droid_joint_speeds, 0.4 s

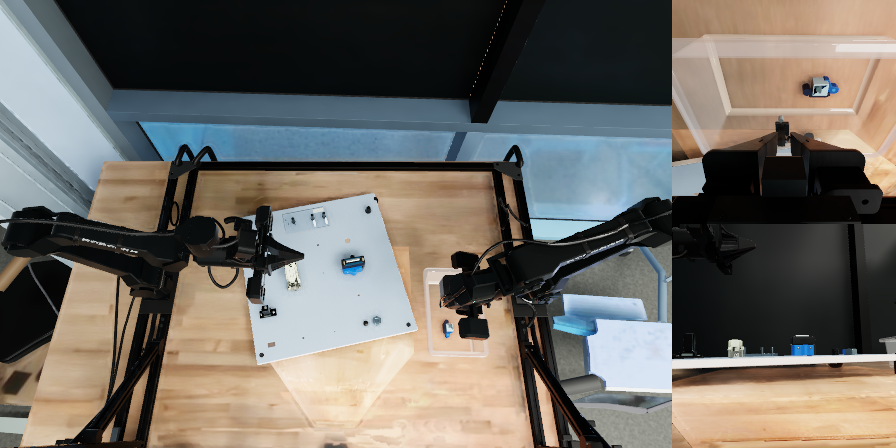R joints 17 57 33 -46 6 16, 202 46 82, 37 1 -93, -1 100 1, 11. Camera 449 311 1053, 2 -43 -90, -100 -2 -1

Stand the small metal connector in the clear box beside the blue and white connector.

[0.04, 0.17, -0.38, 0.53, 0.03, 0.06, 1.00]
